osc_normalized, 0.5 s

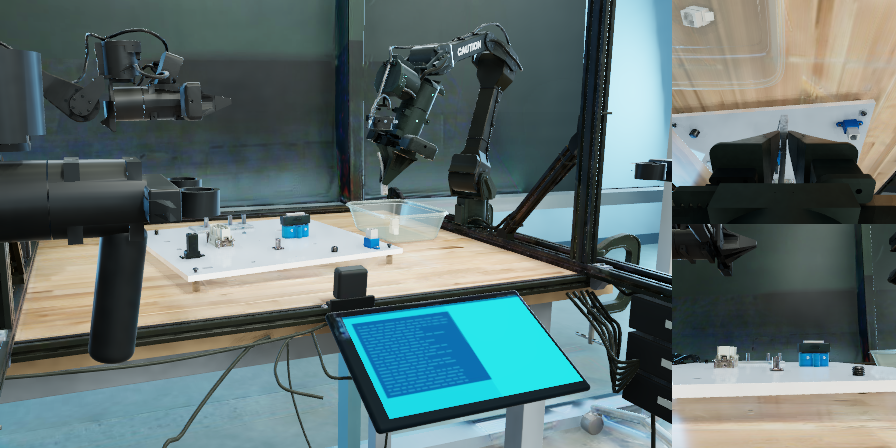R 248 65 137, 38 -6 -92, 1 100 -6, 8. Camera 802 1146 266, -38 -91 -18, -92 38 1

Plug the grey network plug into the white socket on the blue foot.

[0.230, 0.319, -0.045, -0.021, 0.013, 0.100, 1.00]
